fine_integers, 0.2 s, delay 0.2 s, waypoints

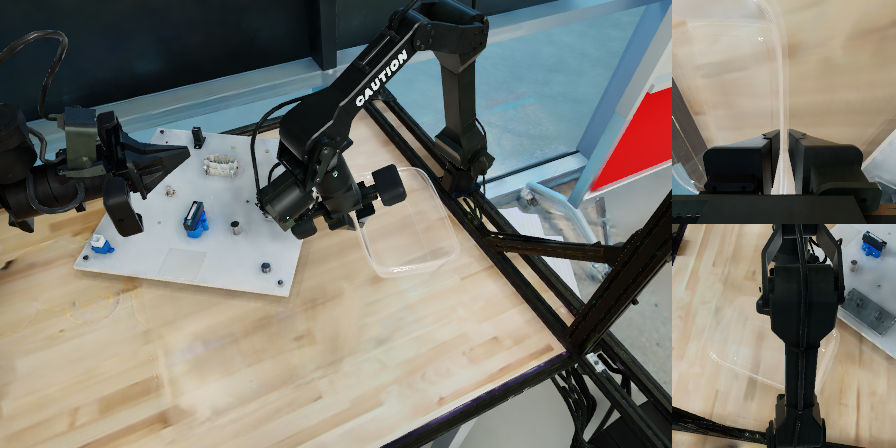R 255 52 90, -35 -5 -94, 92 -22 -33, 6. Camera 513 516 711, -28 -59 -76, -91 42 0
25519,5155,9014,-22783,-18340,4525,588

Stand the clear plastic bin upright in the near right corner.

26014,-705,10583,-22751,-18415,4535,0
